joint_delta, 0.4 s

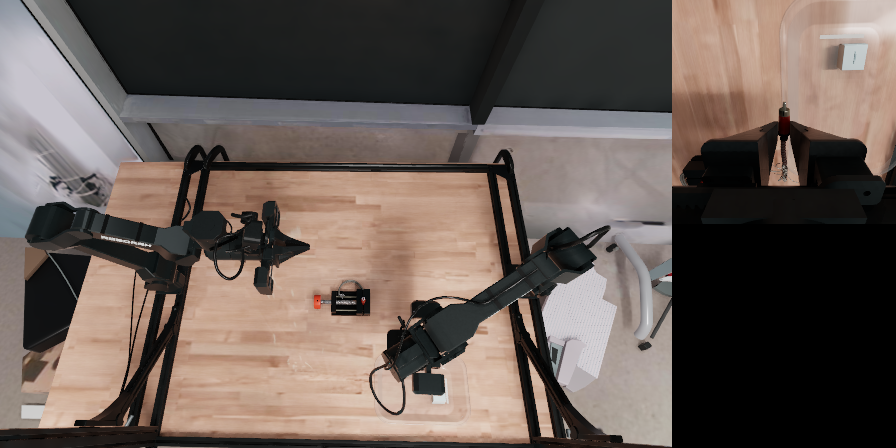R joints 32 106 82 -67 0 34, 286 180 103, 0 -1 -100, 3 100 -1, 10. Camera 461 326 1042, 2 -44 -90, -100 -3 -1

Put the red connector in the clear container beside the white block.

R586600563541496586490
